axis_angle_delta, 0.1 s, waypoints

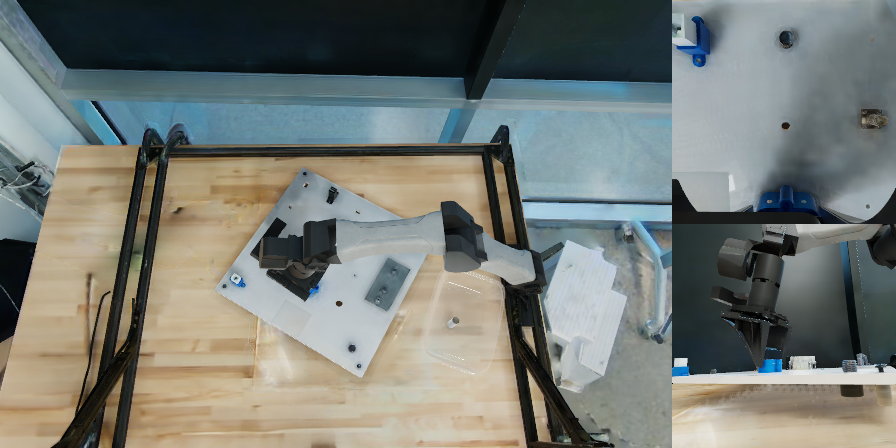R 495 11 64, 25 -10 -96, -52 -85 -5, 53. Camera 453 292 1071, -2 -39 -92, -100 1 1

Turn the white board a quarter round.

position: 0.5 0.0 0.2; rotation: -0.55 -0.78 0.29 2.0; gripper: 1.4
